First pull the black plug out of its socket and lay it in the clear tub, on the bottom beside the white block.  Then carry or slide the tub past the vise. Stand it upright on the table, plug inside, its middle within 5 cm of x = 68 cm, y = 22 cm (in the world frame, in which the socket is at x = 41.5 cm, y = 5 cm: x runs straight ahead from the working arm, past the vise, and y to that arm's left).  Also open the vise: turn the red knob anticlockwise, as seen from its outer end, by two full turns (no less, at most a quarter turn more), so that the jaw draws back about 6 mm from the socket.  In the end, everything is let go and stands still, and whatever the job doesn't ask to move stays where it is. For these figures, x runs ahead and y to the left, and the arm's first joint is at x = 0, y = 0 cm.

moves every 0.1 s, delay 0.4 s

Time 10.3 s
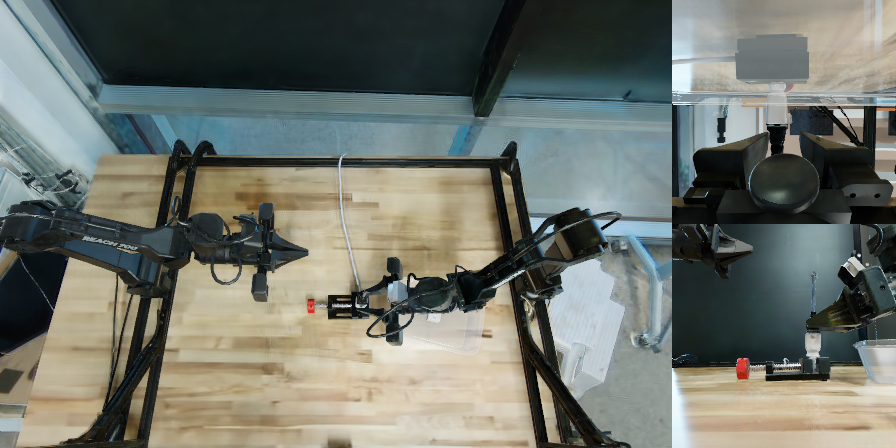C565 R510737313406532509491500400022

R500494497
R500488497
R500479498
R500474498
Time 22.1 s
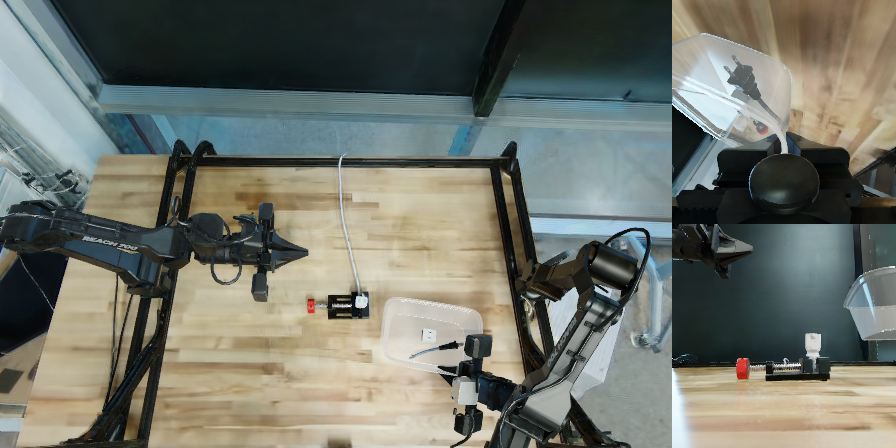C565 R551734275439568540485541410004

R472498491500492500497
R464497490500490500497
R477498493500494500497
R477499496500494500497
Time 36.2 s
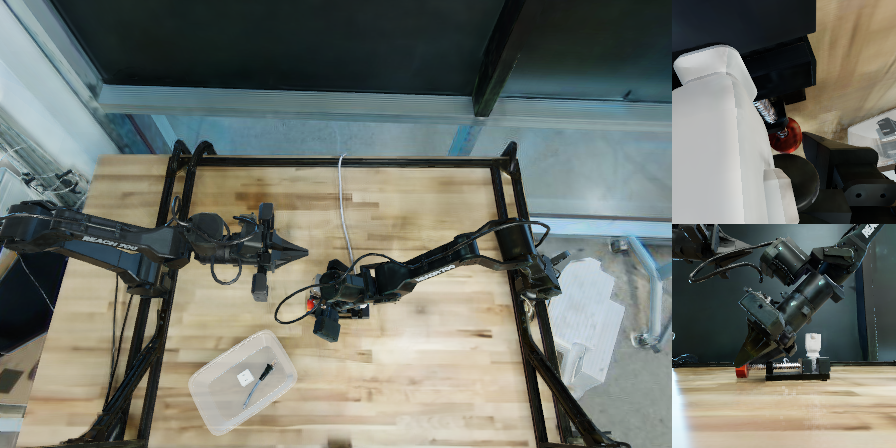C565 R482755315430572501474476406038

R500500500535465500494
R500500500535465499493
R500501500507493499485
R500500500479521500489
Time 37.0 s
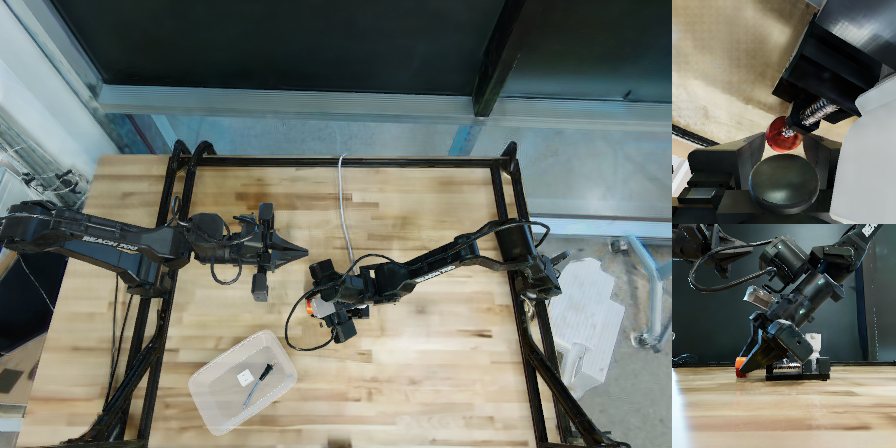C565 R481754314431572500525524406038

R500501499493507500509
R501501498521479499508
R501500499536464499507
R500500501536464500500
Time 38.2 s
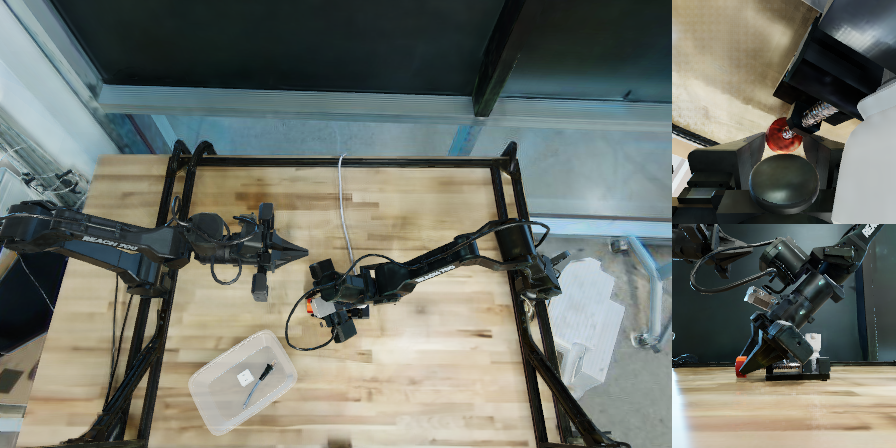C565 R481755314431572501525525406038

R500497499517483501490
R500500498504496500490
R501494500496504501490
R502499499
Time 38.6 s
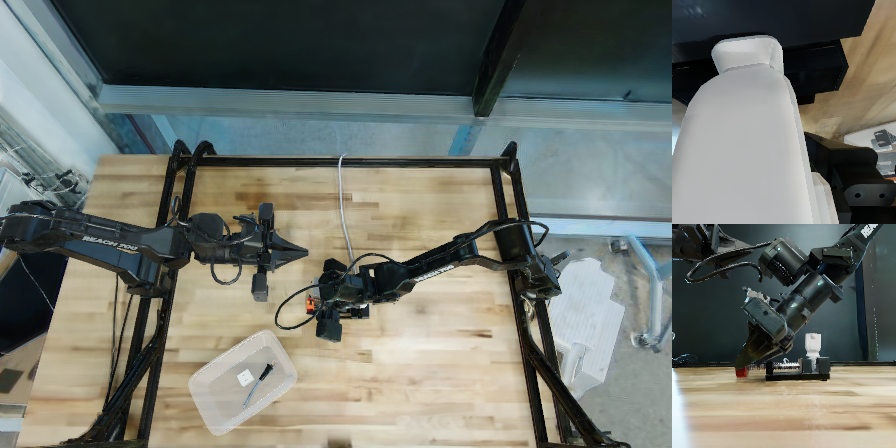C565 R481755315431572501499500400037

hold
hold
R501500499499500500514
R501500499499500500511
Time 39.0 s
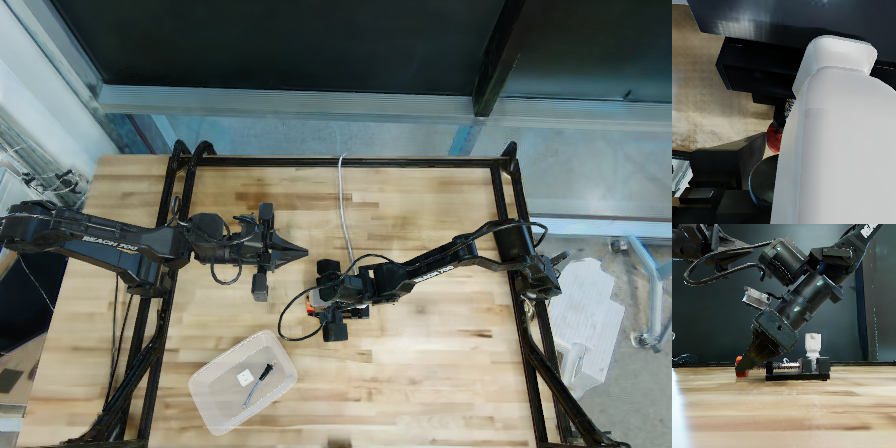C565 R481755315431572501509510401037

R501499499500500500508
hold
hold
hold
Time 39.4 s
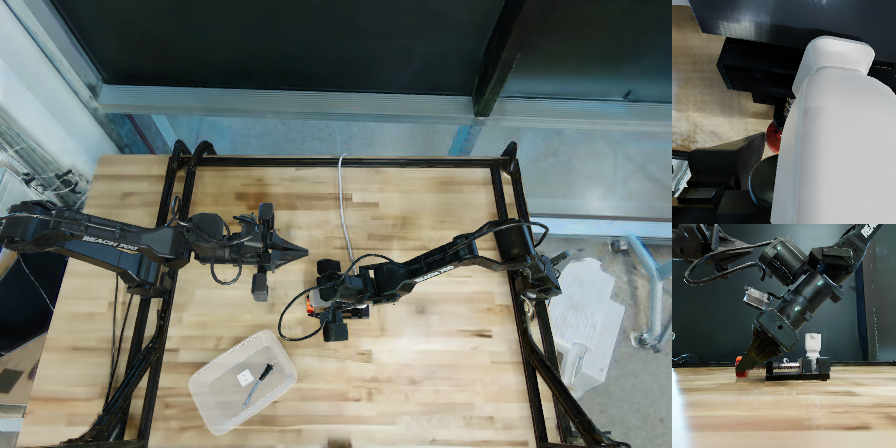C565 R481755315431572501509510401043

R500500500505495500500
R501500501510490500500
R501500500513487500500
R501501500513487500500
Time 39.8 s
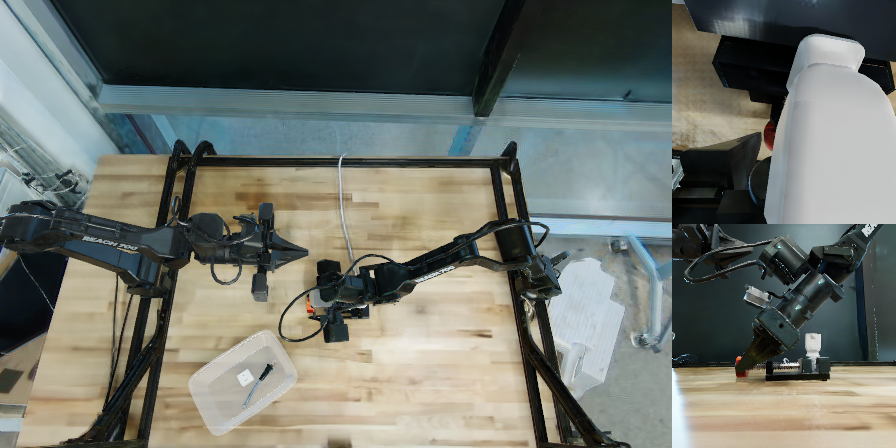C565 R481754314431572500510509401047

R500499500512488500495
R501500501512488500495
R501501500493506500483
R500500499474525500486
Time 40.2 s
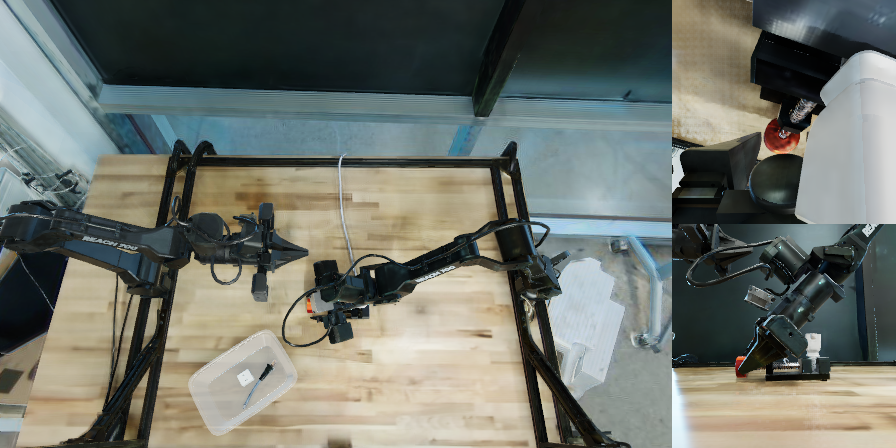C565 R482755314431572500523522405047

R499500500464536500491
R500499499464536500492
R500500499465535500500
R500501499465535500500
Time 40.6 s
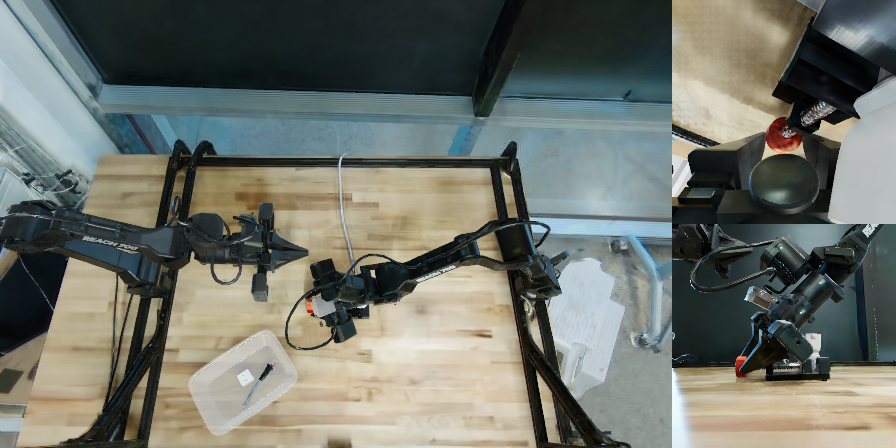C565 R482754315430572500524524406038

R500499499493507500509
R500500498521479500508
R500500498536464500507
R500500500536464500500
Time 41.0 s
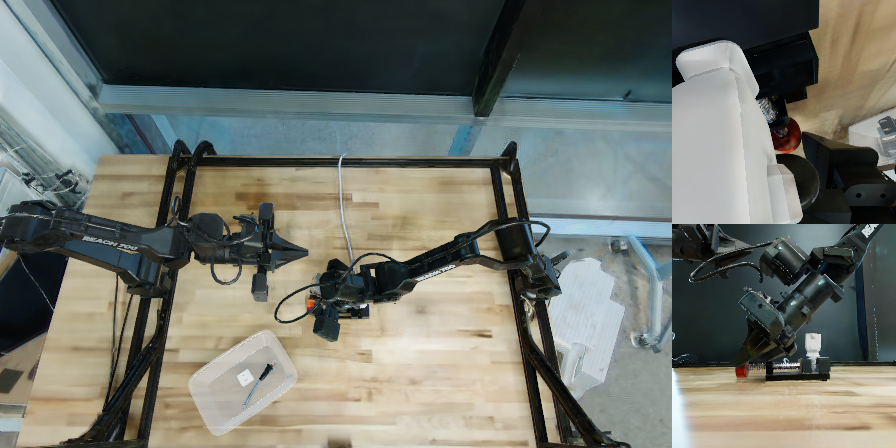C565 R481754315430572501474476406038

R500500500535465500494
R500500500535464500493
R500500500507493500485
R500500500479522500489
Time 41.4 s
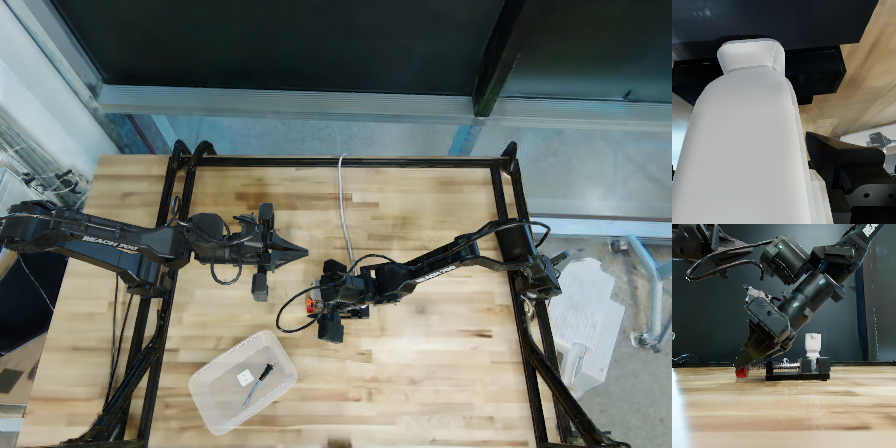C565 R481754314430572500498499400045

R500500499464536500491
R500500499464535500492
R500500499464535500500
R500501499465535500500
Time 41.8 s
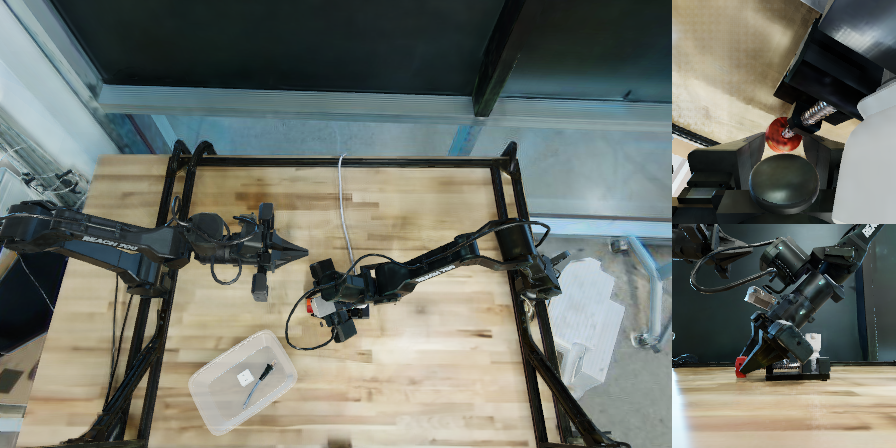C565 R482754315430572501524525406038

R500500499493507500509
R500500499521479500508
R500500498522478500506
R500500499508492500500
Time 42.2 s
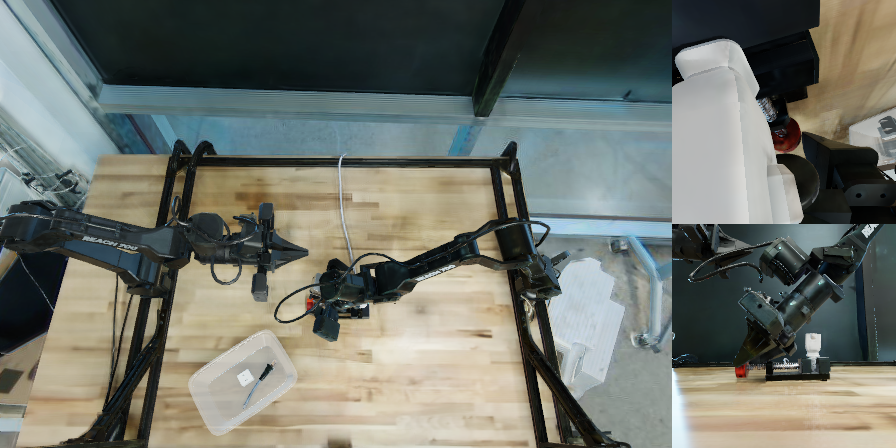C565 R481754315430572501474476406038

hold
hold
R500500500514486500500
R500500500528472500500
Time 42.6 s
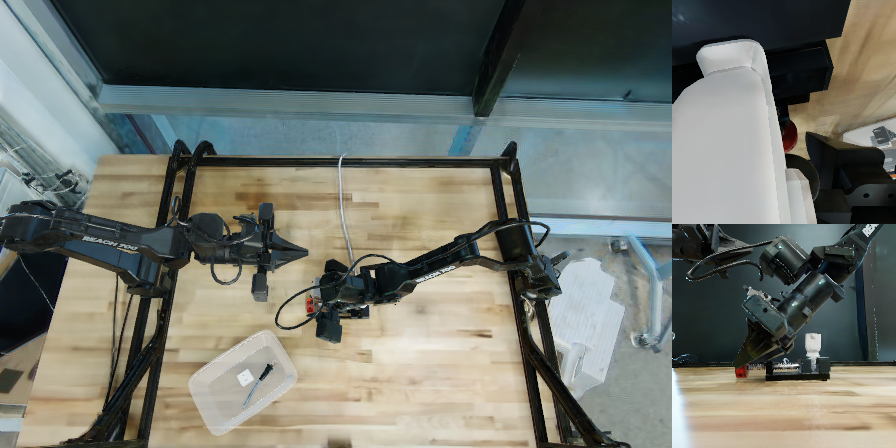C565 R481754314430572501487488402045

R500500500536464499494
R501500500535464499494
R500500500506493500486
R500501500479521500489
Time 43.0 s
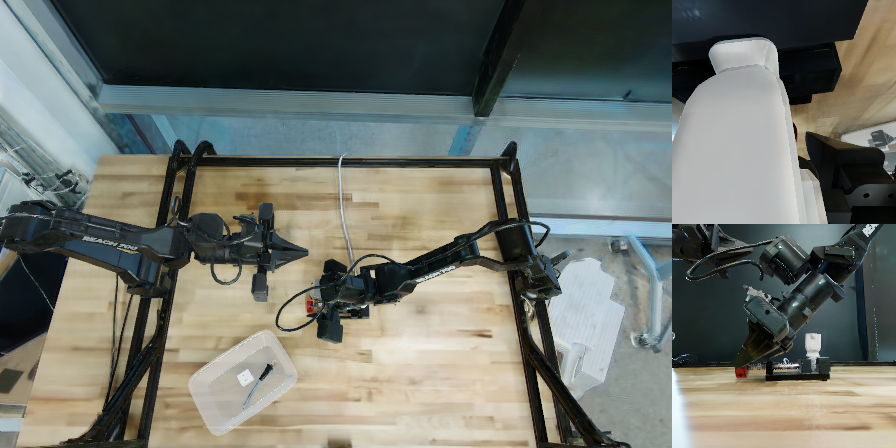C565 R481754314430572501497498400045

R500500499464536500491
R500500498464535500492
R500500499465535501500
R501501498464535500500
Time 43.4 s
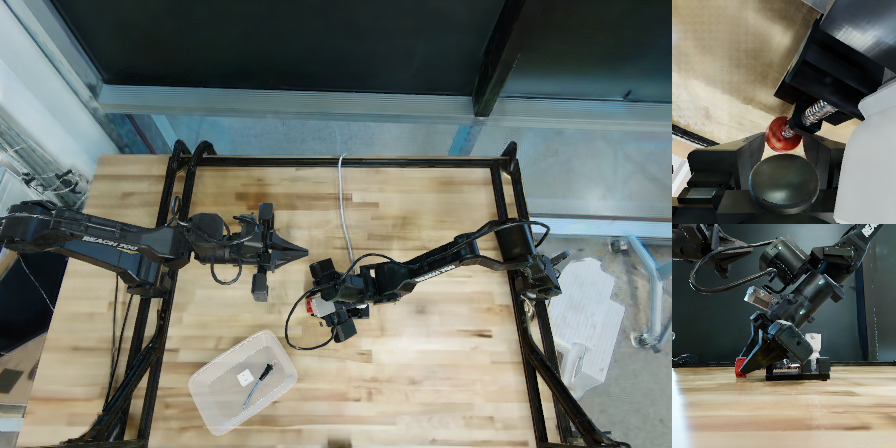C565 R482754315431572501525525406038

R500500498492507500509
R500500499521479500508
R500500498536464500507
R500501500536464500500
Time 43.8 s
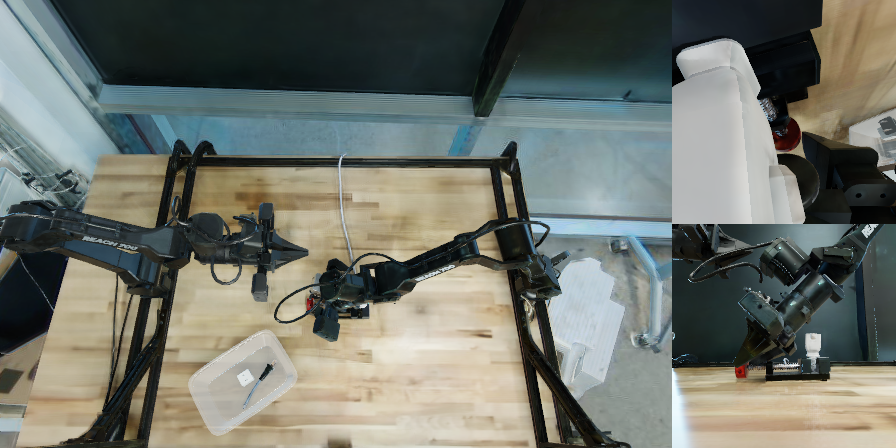C565 R481754315430571501474477406038

R500500500535465499494
R500500500536464499493
R500500499507493500485
R500501499479521500489
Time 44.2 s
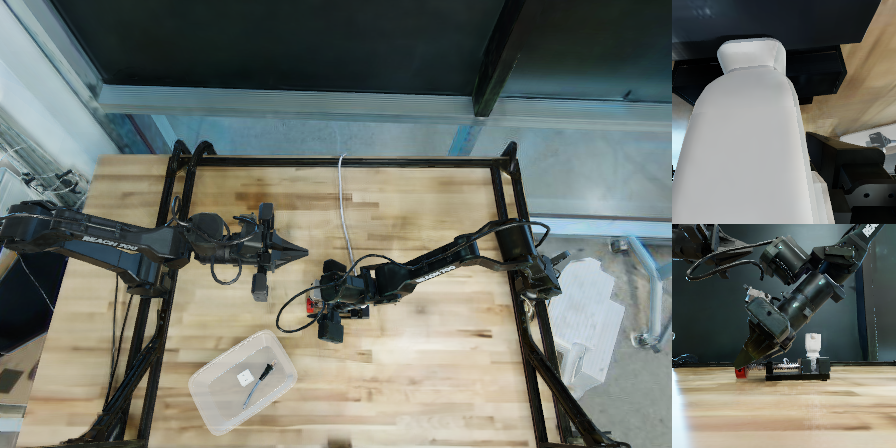C565 R481754314430571500498499400045

R500501499464536500491
R500500499464536500492
R500500498464535500500
R501501499465535501500
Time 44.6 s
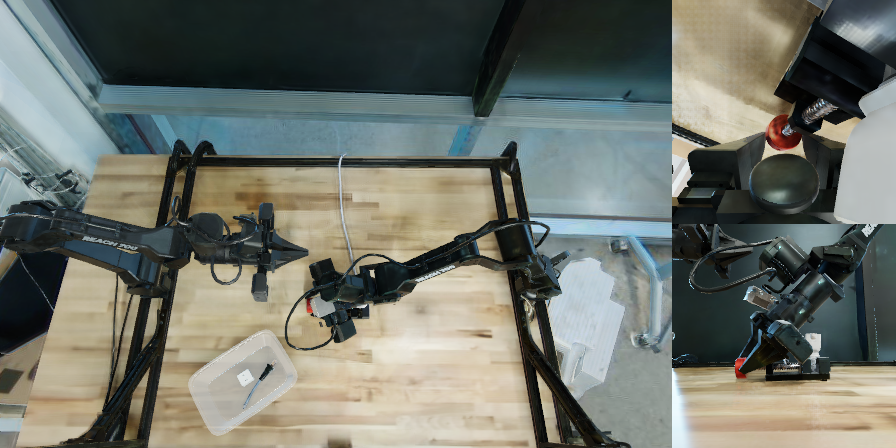C565 R481754315431572501524525406038

R501501498493507500509
R501501497521478499508
R500500497536463499506
R500500500535464500500
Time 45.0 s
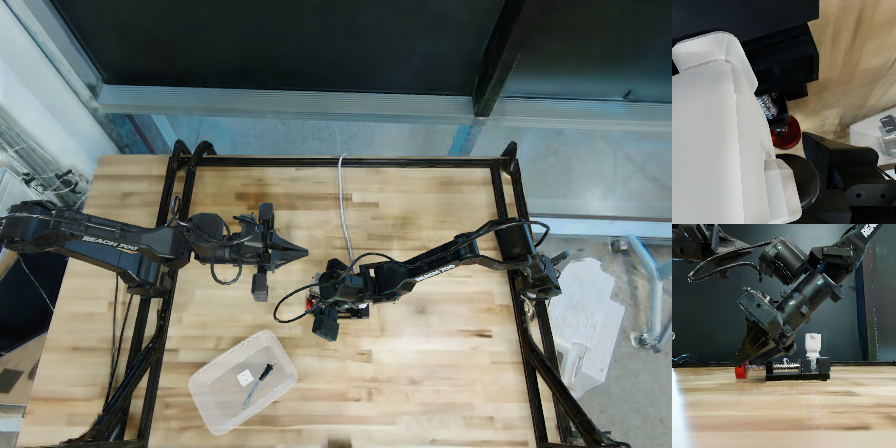C565 R481754316430571502474476406038

R500501500534465500494
R500501500535465500494
R500500500521479500500
R501501499507493500500
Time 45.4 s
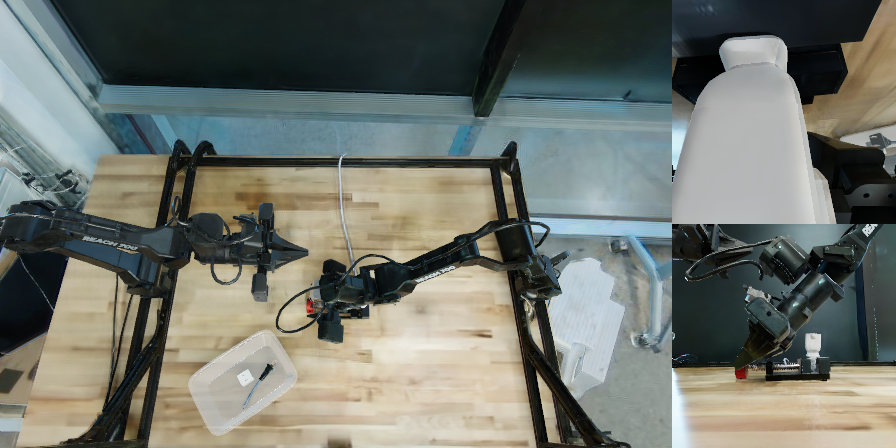C565 R481754314430572501499499400045

R500500499
hold
hold
hold
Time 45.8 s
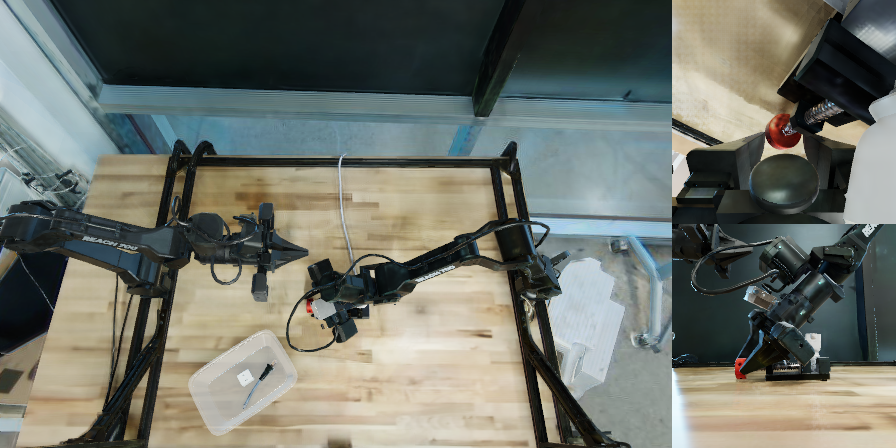C565 R481754314430572500535534413040

R500500500486514500489
R500501500472528500489
R500500500464536500491
R501501499464535500492
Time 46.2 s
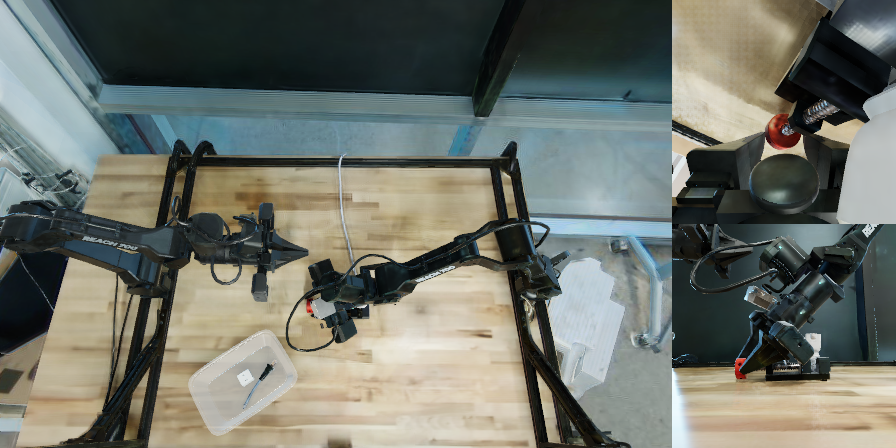C565 R481754314430572500534533412040

R501500499465535500500
R501502499465535499500
R500501499493507500509
R501501498520478499508
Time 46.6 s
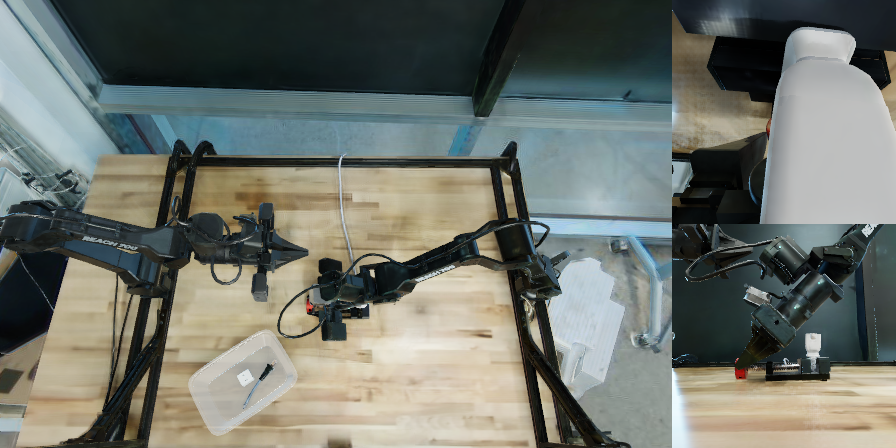C565 R481754315430571501498500400036

R502502497535463499507
R500500500536464500500
R500500500535465500494
R500500500535465500493
